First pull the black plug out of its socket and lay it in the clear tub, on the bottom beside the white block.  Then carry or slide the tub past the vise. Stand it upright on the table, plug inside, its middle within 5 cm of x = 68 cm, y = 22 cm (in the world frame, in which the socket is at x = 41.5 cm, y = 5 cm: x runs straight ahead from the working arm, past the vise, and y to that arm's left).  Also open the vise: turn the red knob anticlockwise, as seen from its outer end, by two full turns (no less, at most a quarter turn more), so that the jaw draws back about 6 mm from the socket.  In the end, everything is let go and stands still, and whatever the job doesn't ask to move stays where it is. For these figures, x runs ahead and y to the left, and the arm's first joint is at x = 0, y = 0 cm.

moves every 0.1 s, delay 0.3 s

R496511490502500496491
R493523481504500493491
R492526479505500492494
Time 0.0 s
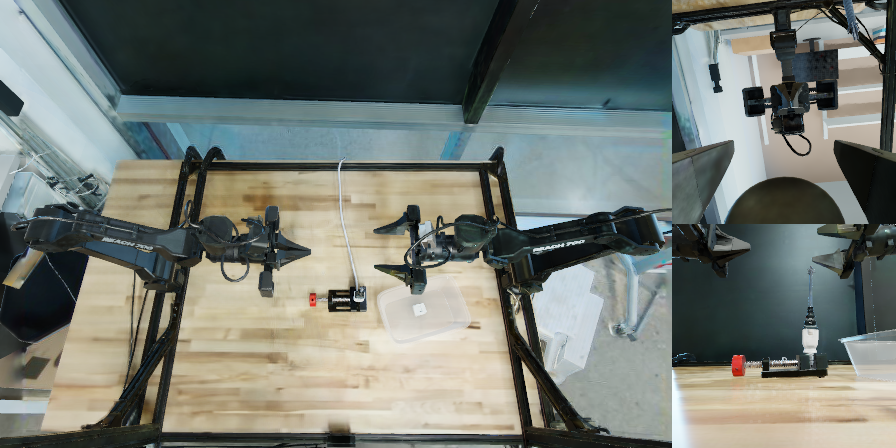C565 R521691326400507499500488401080

R493528482504501492489
R492529482504501492490
R493529483504501492494
R494530488503501493489
R494534492501502494490
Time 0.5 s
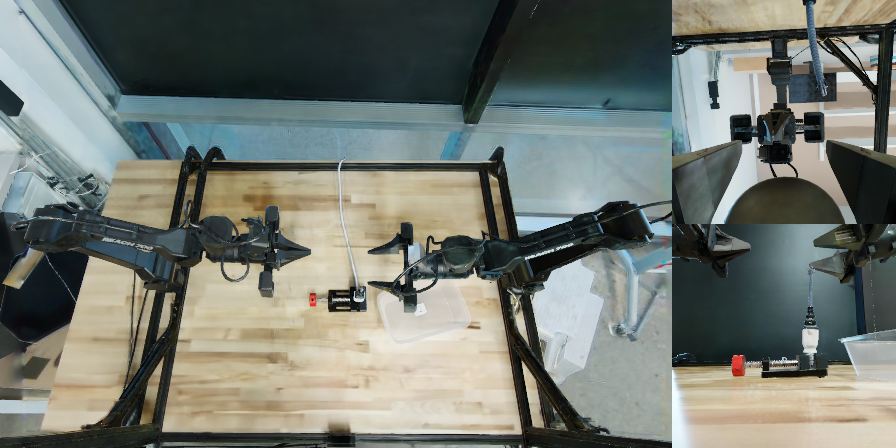C565 R517703317402520501498495400062

R495533494501502495494
R496531496500501496490
R497528498500501497490
R497525499500501497494
R498520499500501497500
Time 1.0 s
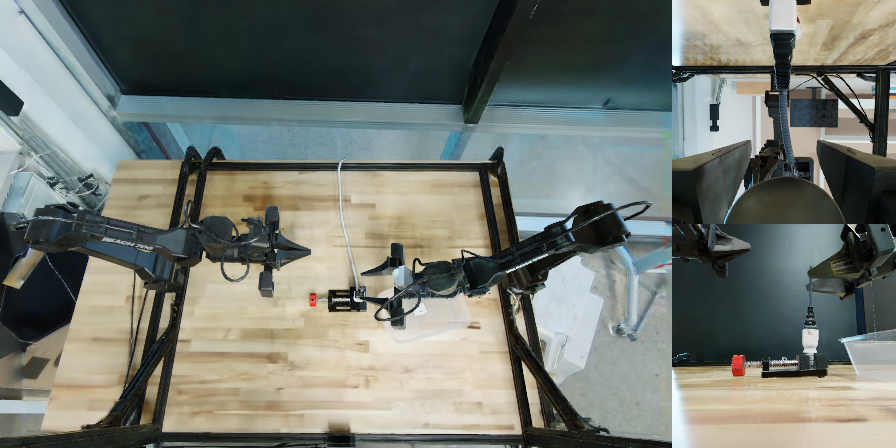C565 R514719313404529504495499400049

R499514500
R500510500
R500510500
R500510500
R499509500
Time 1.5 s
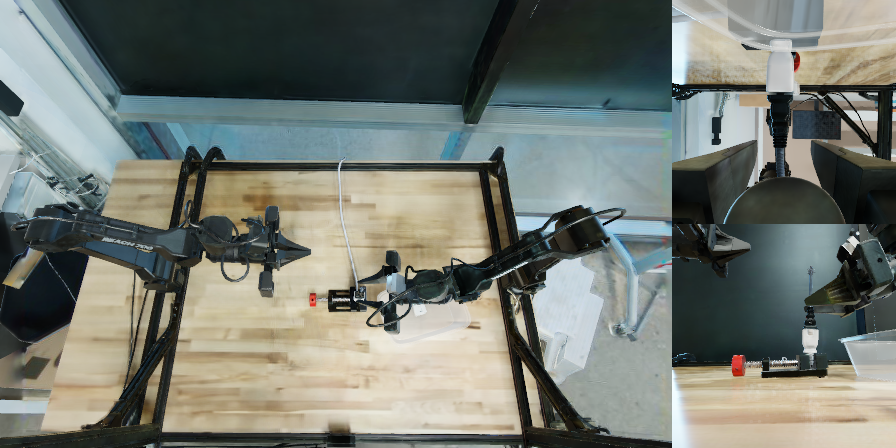C565 R513727312406532505494499400043

R500508500
R500506499
R500507499
R500507500
R501505500
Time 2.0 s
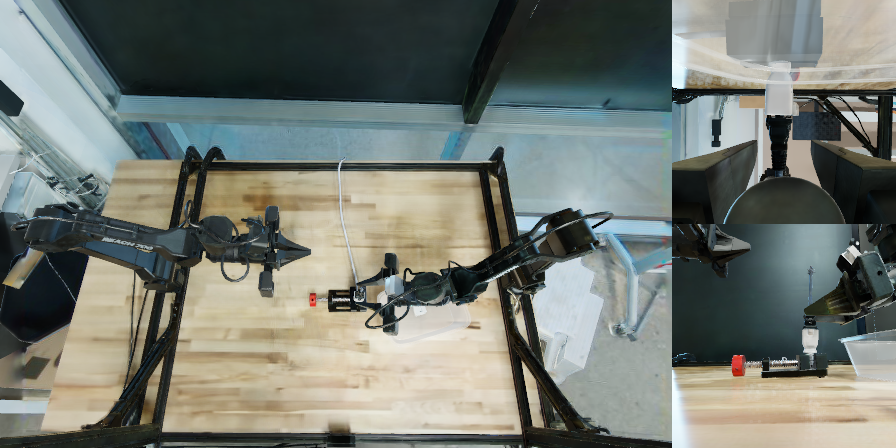C565 R513731312406532505494499400043

R501503500
hold
hold
hold
R499502500499500499483
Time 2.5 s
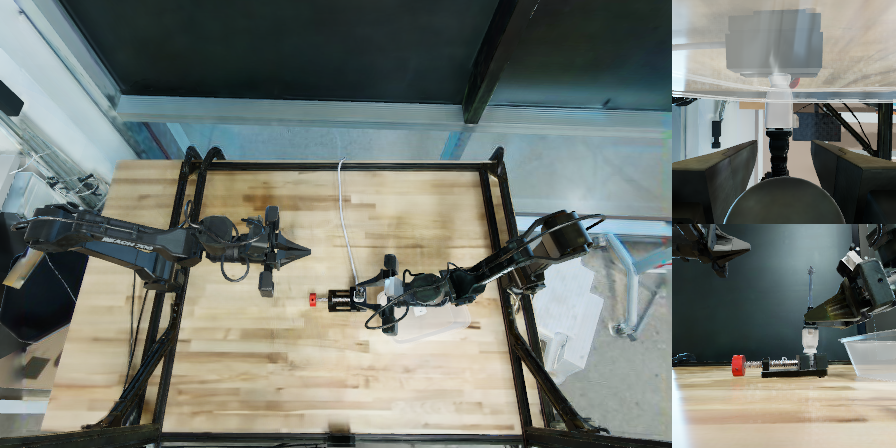C565 R513733312406532505494499400043

R499502500500500499483
R499502500500500500463
R500501500500500500472
R500500499500499500485
R500500499500499500487
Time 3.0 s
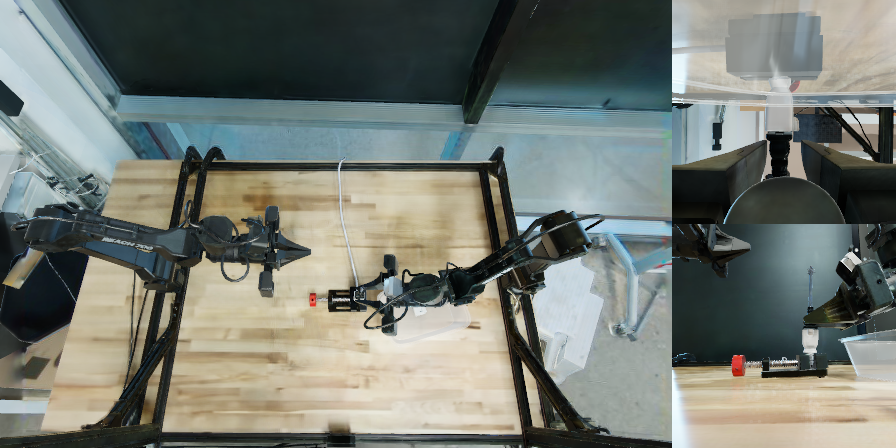C565 R513734313406533506493499400015

R500500498500499500487
R500501498500499500487
R500495499
R500488499
R500479499
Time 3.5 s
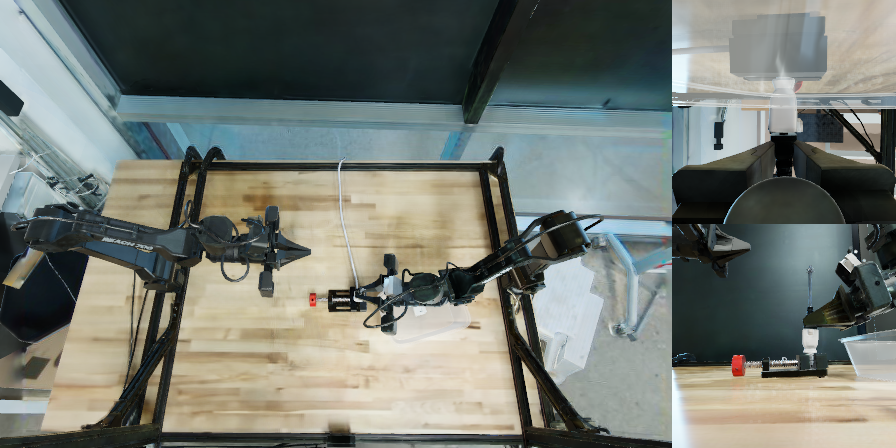C565 R513734313406533506493499400013

R500474499
R508476498502497493490
R516480499505494486490
R524492498506492482490
R528499497506492482490
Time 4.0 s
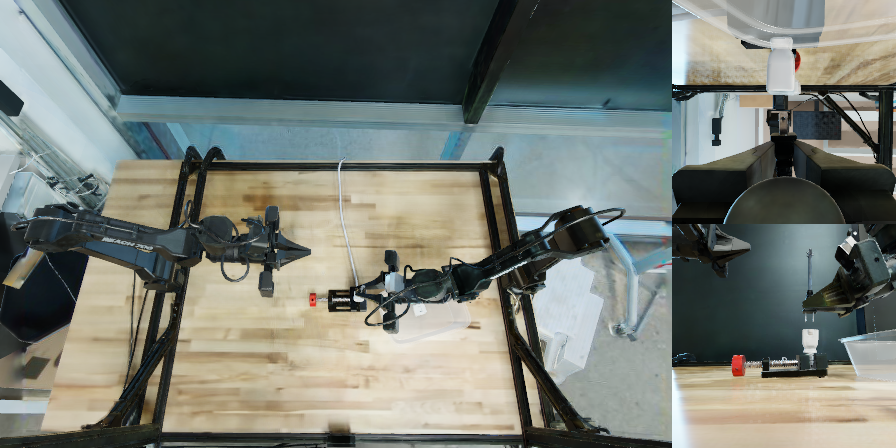C565 R513723312406534504495499400013

R530505497506493482490
R531505497506493482490
R531506497506492482490
R530506498506492483490
R528507498506492483490
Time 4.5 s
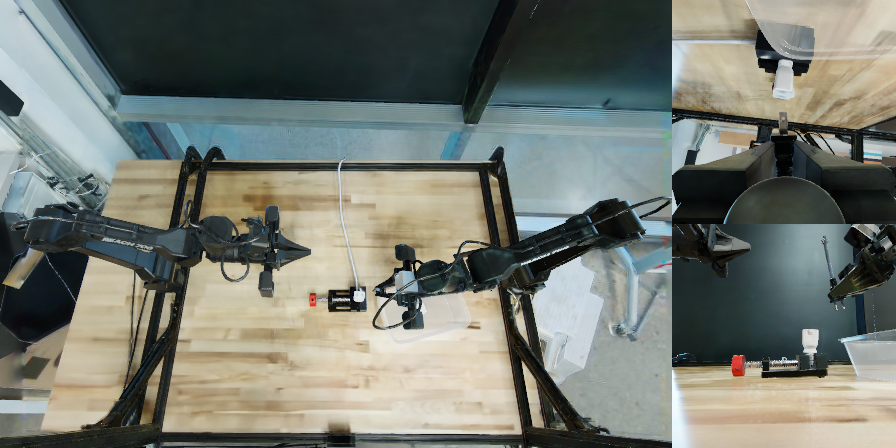C565 R527723311422563499509509401013

R527507497506493482490
R526507497506493482490
R525508498505492482490
R523508498505492482490
R522508498506492482490
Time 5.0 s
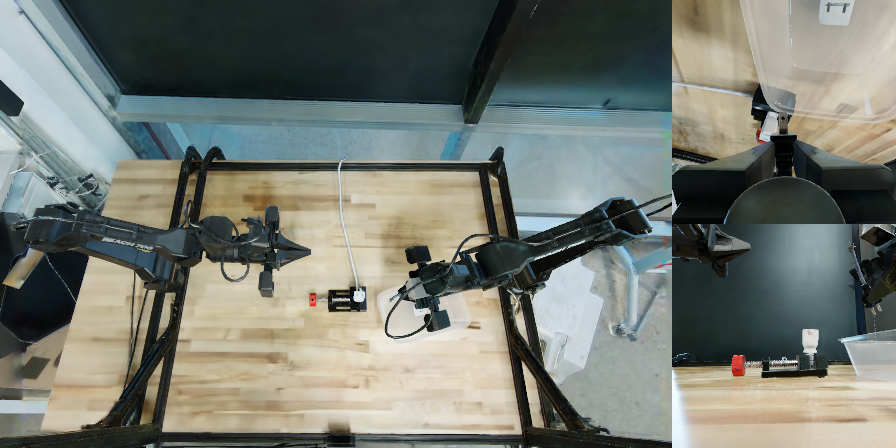C565 R541726310445584497526514404013

R521509498506492483490
R521509499506493483490
R520509498506493482490
R520509498506493482490
R519509499506492482490
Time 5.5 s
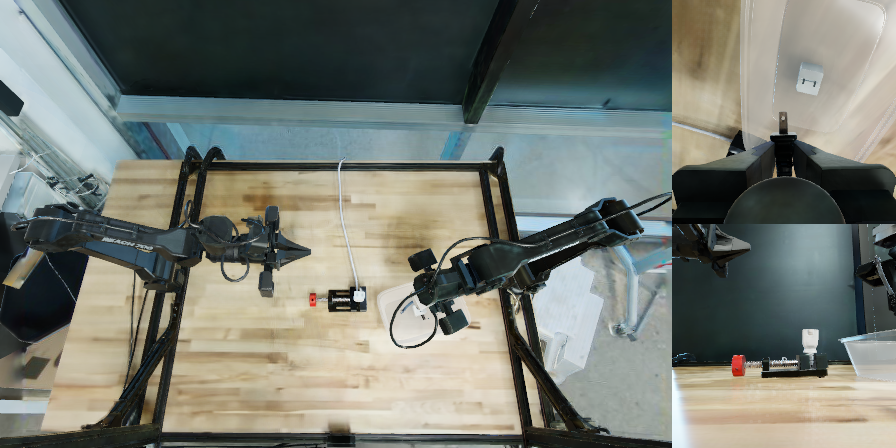C565 R551731309473596501543512410013

R519509499506492482490
R511506499503495489490
R510505499502496491490
R511505500503496490490
R511505499504495490490
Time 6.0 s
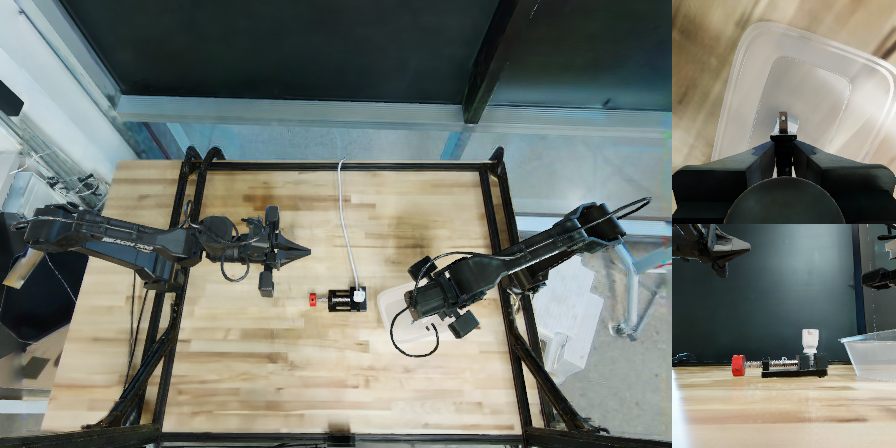C565 R560735308501600509556507417013

R507503499502498494490
R505503499502498495490
R505503500502498494490
R505503500502497494490
R506502500501498495490
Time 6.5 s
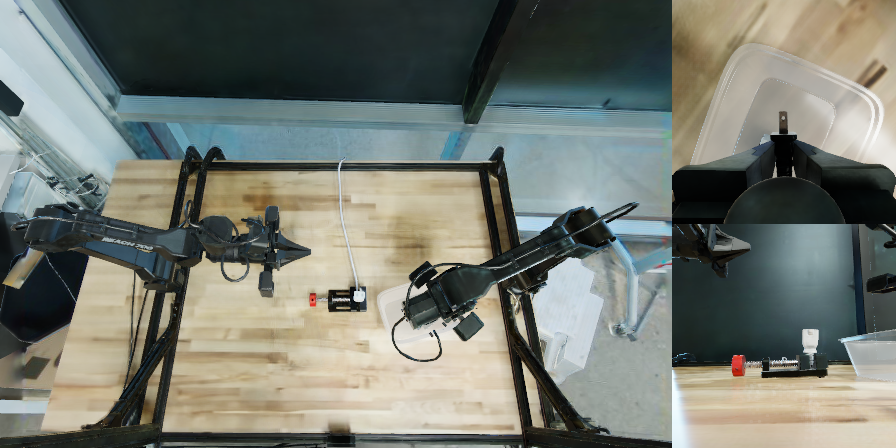C565 R563737307512598513560503420013

R506502500502498495490
R506503500502498494490
R504502499501498496490
hold
hold
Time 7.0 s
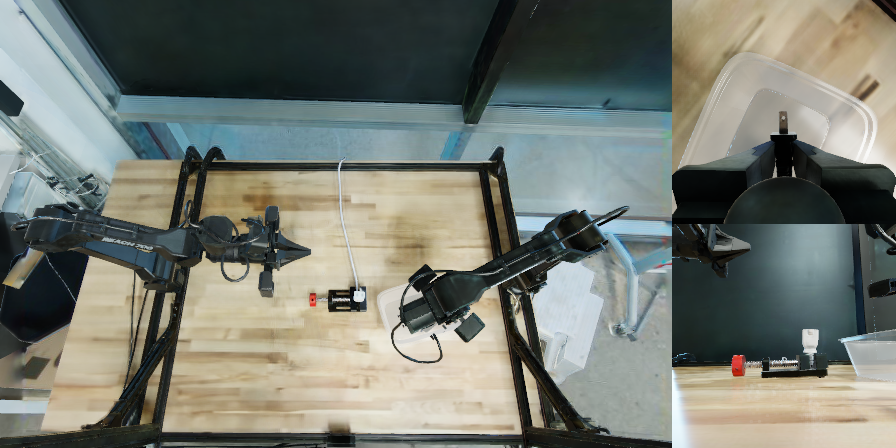C565 R566739307522596517564499423013

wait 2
R500513500
R500526500
R500530500
R500528501
R501519500
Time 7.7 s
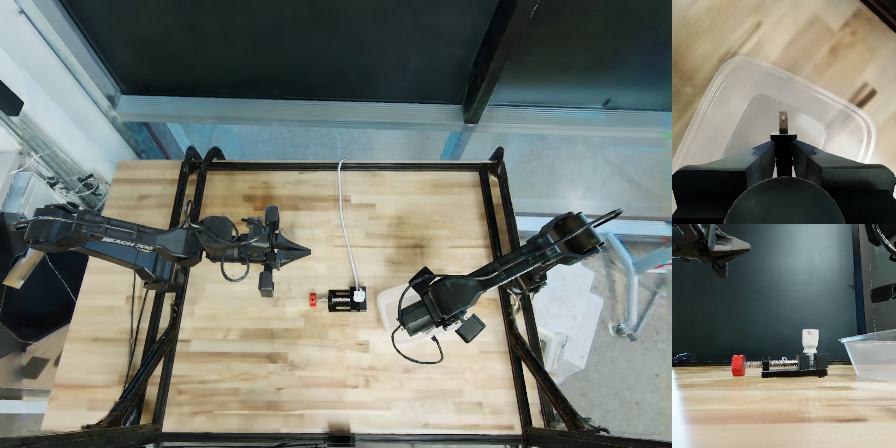C565 R567744307523596518564498423013

R501513500
R499509500
R500509500
R501506500500500500514
R500502500500500500512
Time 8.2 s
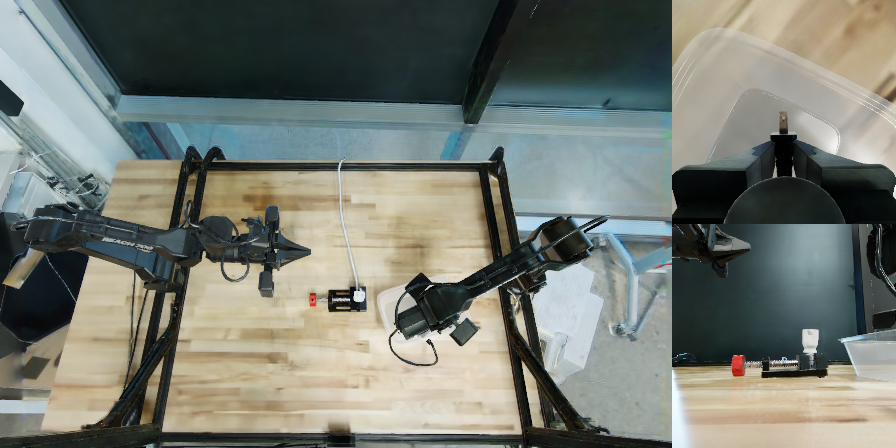C565 R567753307523596518564498424013

R500500500500500500510
hold
hold
hold
R500490500
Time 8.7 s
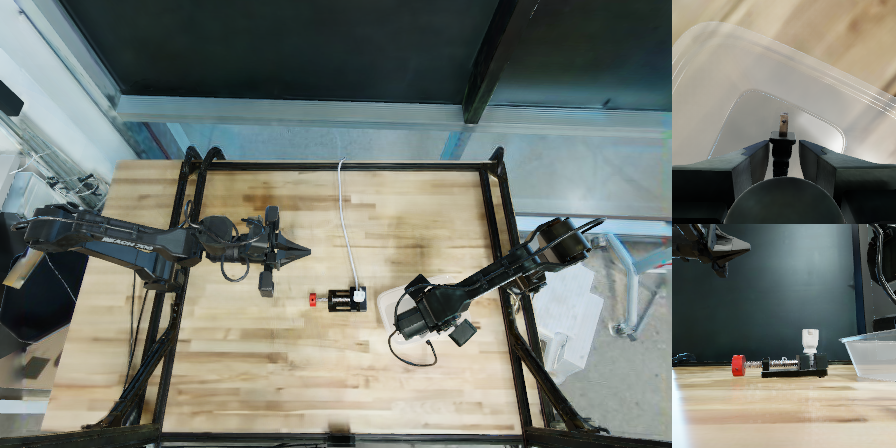C565 R567754307523596517565499424024

R500480500
R499469500499501508500
R498463500498502516500
R499477500498502511500
R500493500499501503500
hold
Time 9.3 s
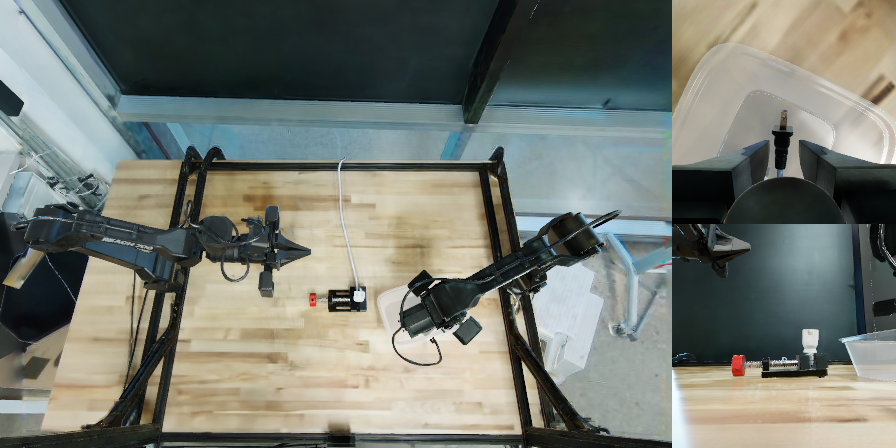C565 R566743307513598516564504423024

hold
R499496494499501508500
R499491488498502516500
R499490486497503519505
R499490486497503519505
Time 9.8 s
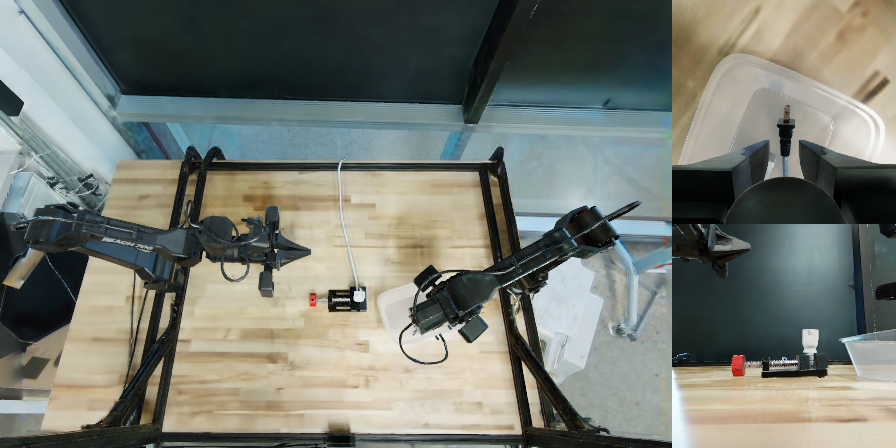C565 R567741307508599514563506422024

R499492486497503519500
R499494485497503519500
R500496485498503519500
R500497485498504519500
R499498486497504519500
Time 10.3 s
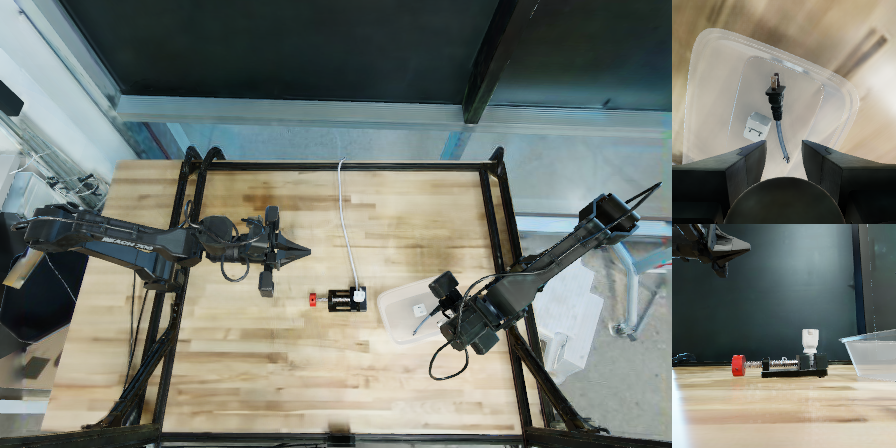C565 R566736299475596510554522419028

R499499486497503519500
R499499486497503518506
R500500488498502515506
R499499491498502512500
R500500495499501507500
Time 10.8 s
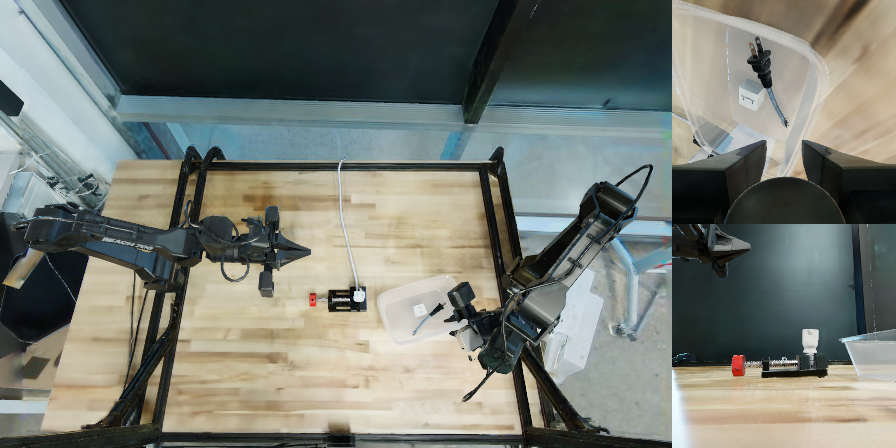C565 R567734291446584508541534415030

R500500496499501506500
R500500495499501506500
R500500494499502507500
R500500495499501507500
R500500495499501508500
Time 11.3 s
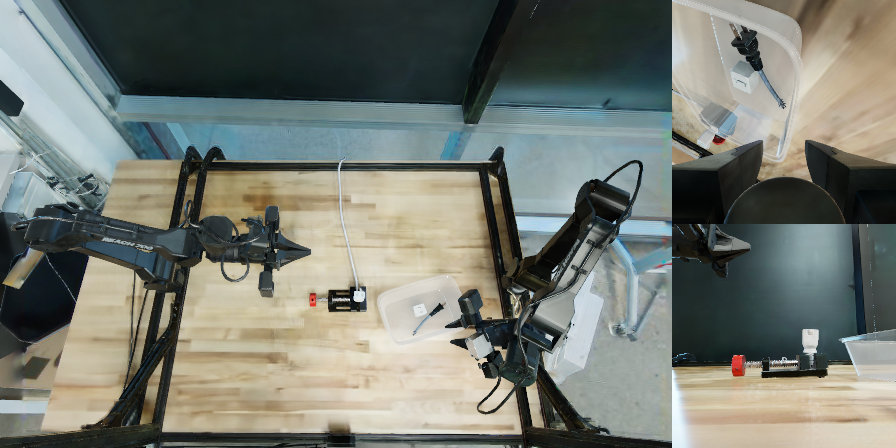C565 R567734288434575507534538414034

R499500497499501505500
hold
hold
hold
hold
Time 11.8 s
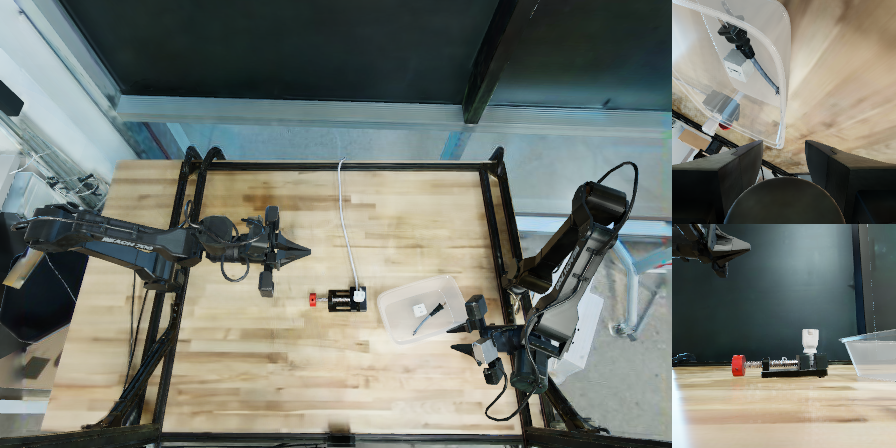C565 R567734286427568507528539412034

hold
R499511504
R498522509
R497524510
R497520509
R498515507
R499513506
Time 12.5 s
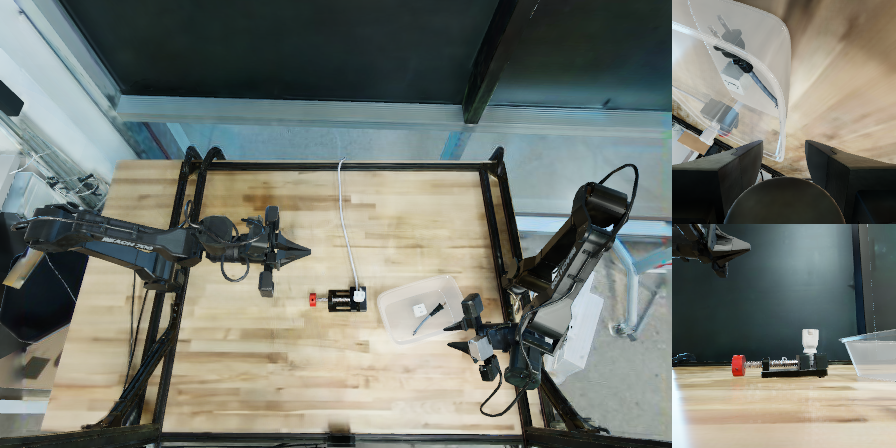C565 R566740289427568507528539412034

R499507503501500500466
R499502501501500500466
R500500500500500500478
hold
hold
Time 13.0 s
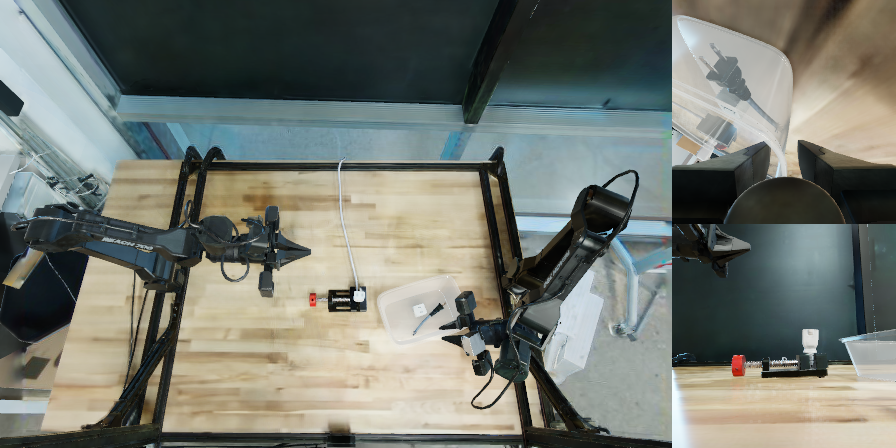C565 R565745291427568508528540413004

hold
R500495500
R500490500
R501479497
R503472496
R505468493
R505466493
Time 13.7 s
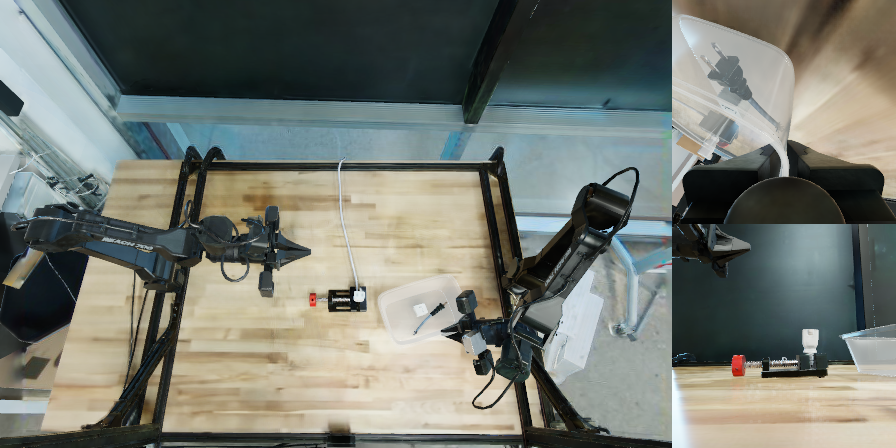C565 R565741291427568507529540413004

R503479496
R500492499
hold
hold
hold
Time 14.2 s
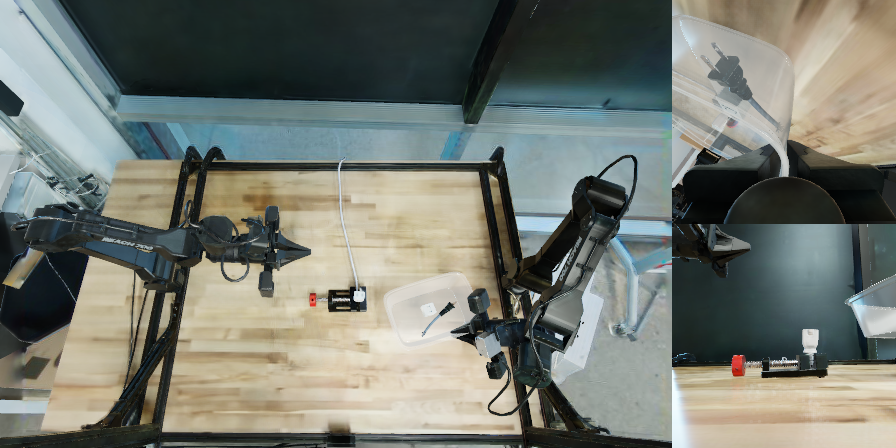C565 R567730289427568507528539413004

R490498488
R480496477500498500496
R475495472500497500496
R483497482
R481497484500498500496
R475497481500497500496
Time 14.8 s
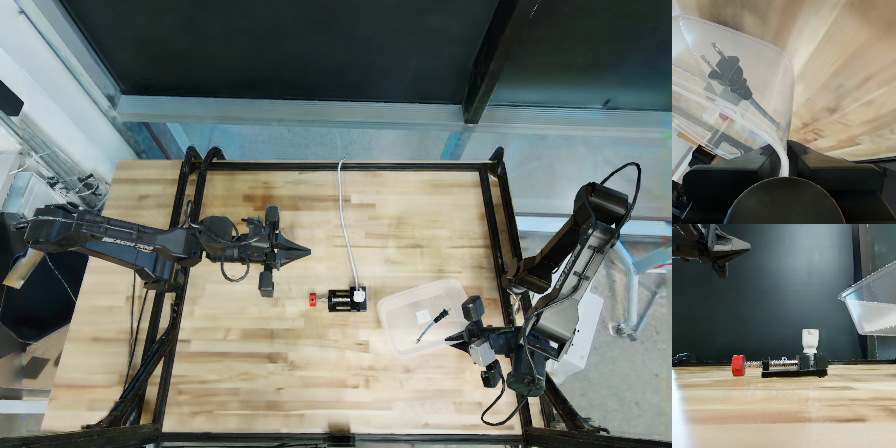C565 R561729282427568506531540414004

R470496477500497500496
R481497485
R478498490500498500496
R471498490500497500496
R464498489500496500496
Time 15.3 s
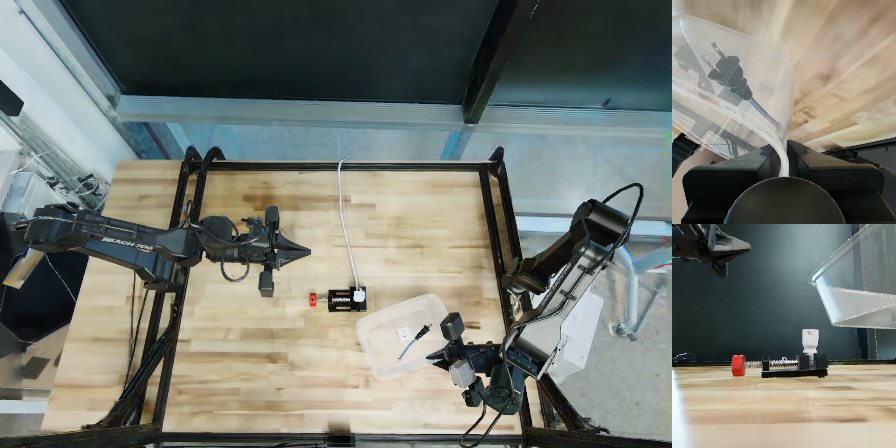C565 R550728273427569504533540415004

R477498492
R476498494500498500496
R469499494500497500496
R463499494500497500496
R475499496
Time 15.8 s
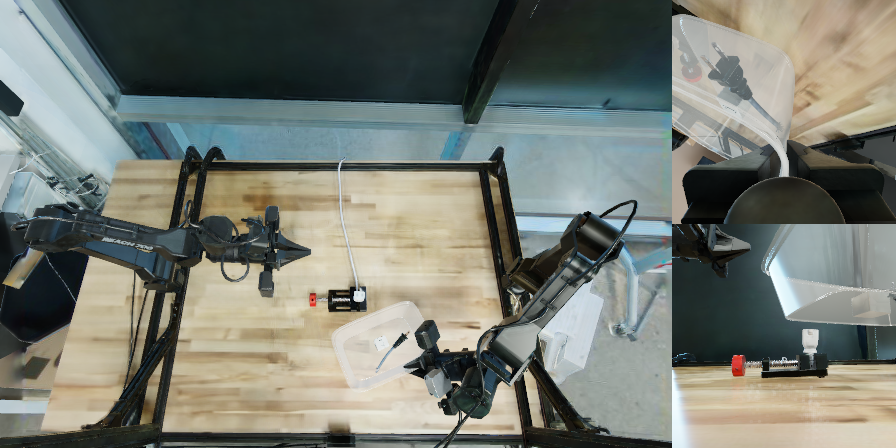C565 R537727269428569500537539416004

R476499496500498500496
R469499496500497500496
R463499496500496501496
R475499497
R475500496500498500496
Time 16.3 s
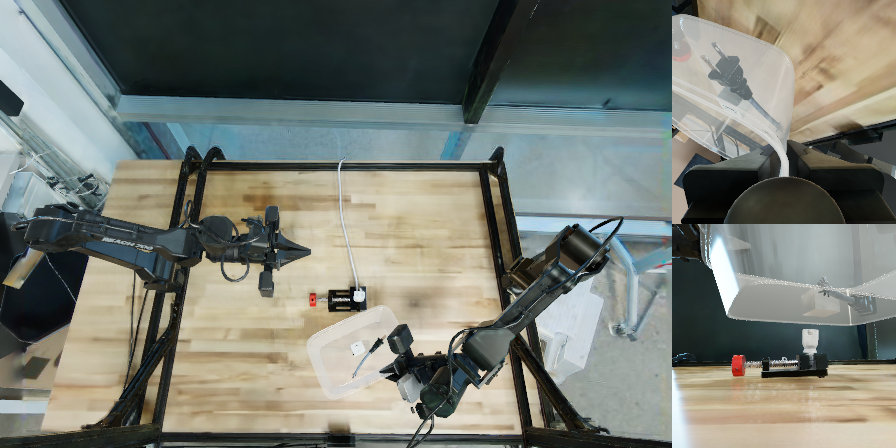C565 R521727267428569497541539418004

R469500496500497500496
R463500497
R475500497500498500496
R476501497500498499496
R469501498500497500496
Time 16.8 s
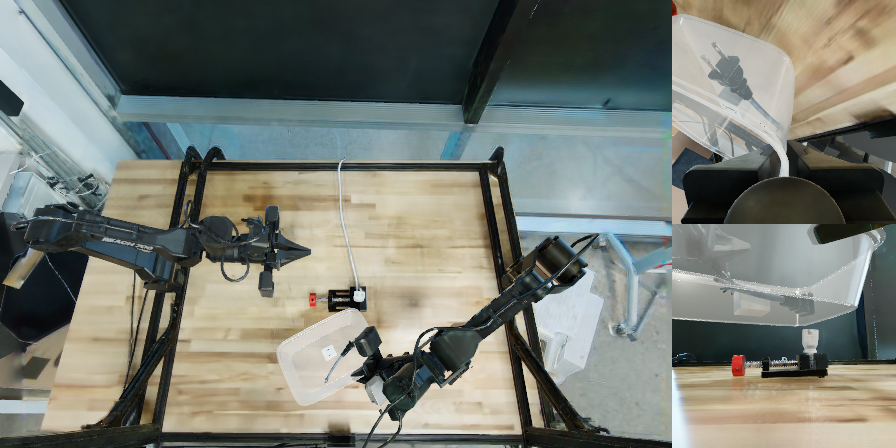C565 R505728265428569494545540420004

R463501498500497500496
R475501498
R476501497500498500496
R470502497500497500496
R463501498
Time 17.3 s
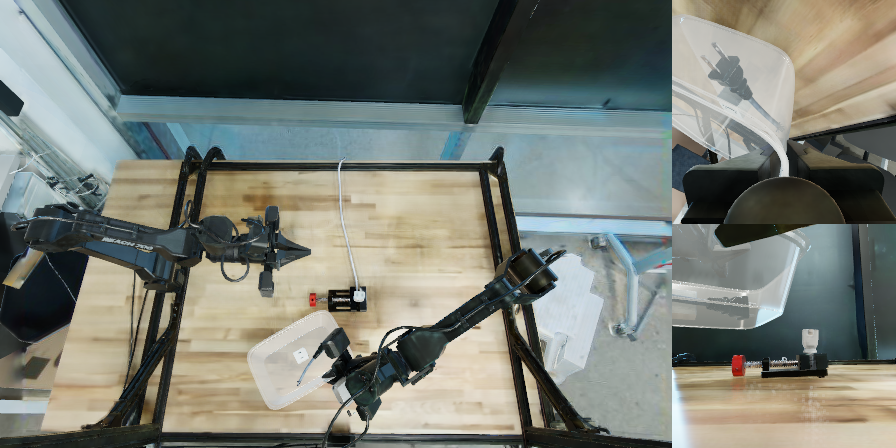C565 R491728264429570491548539421004

R475501498
R475504498500498500496
R470507496500497500496
R464507498500497500496
R471516496
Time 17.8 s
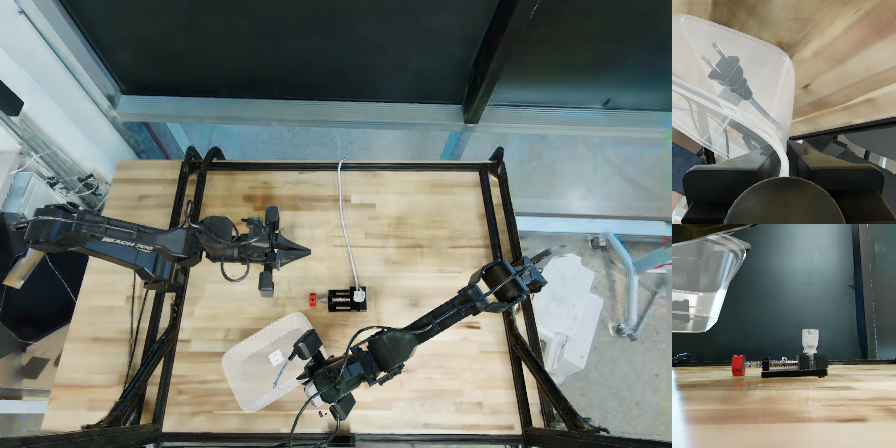C565 R477730263429570489550539423004

R476525495500498500496
R483523497
R491516498
R496510499
R499511499
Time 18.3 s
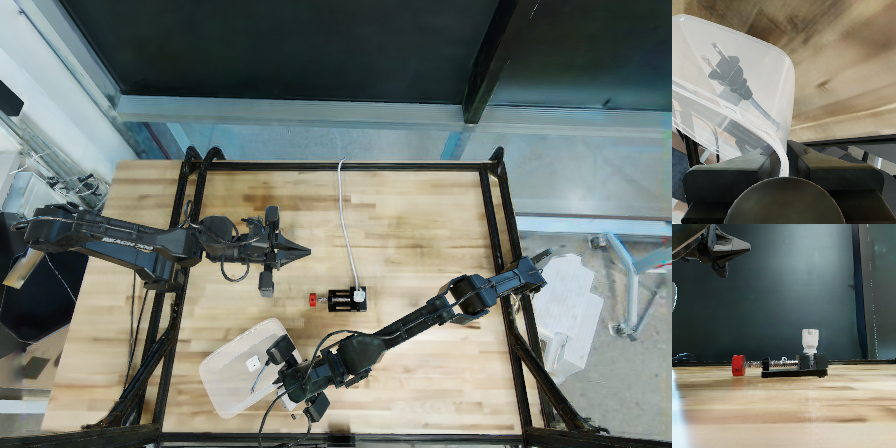C565 R464740261430570486554538425004

R500511499
R500506499500500500522
R500502500500500500522
R500500500500500500517
hold
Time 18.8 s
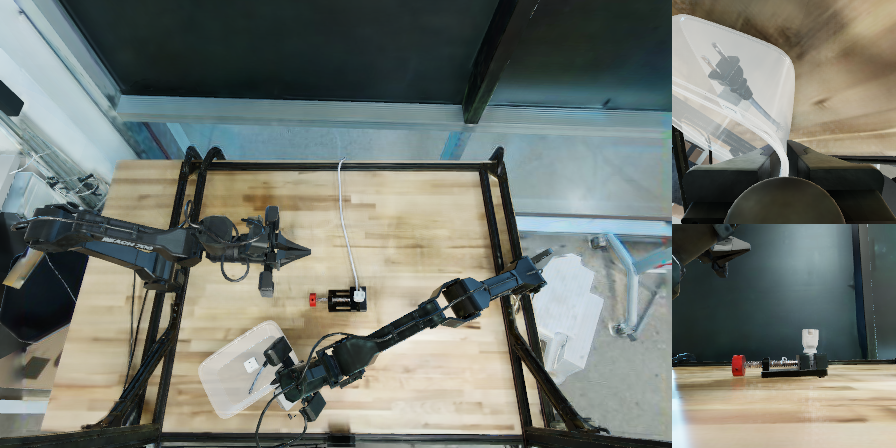C565 R462745261430570486553539425008

hold
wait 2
R506491501
R511482503
R518472503500500500509
R522467504500500500509
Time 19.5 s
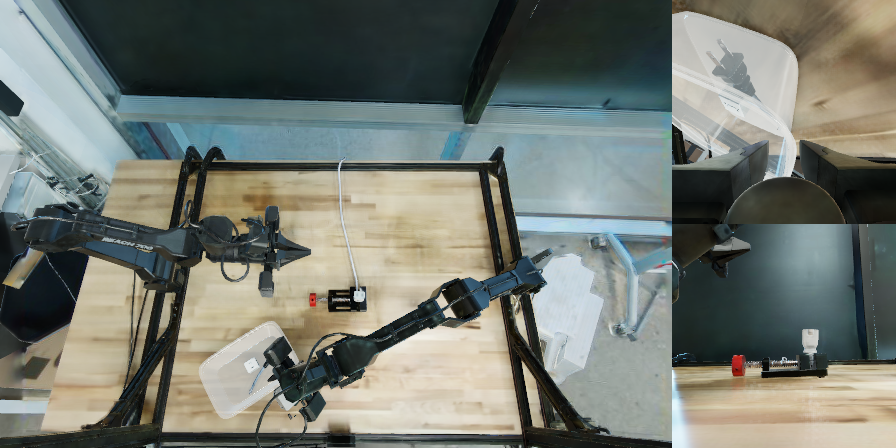C565 R463744262430570486553539425025

R515479502500500500505
R505493500
R501502500
hold
hold
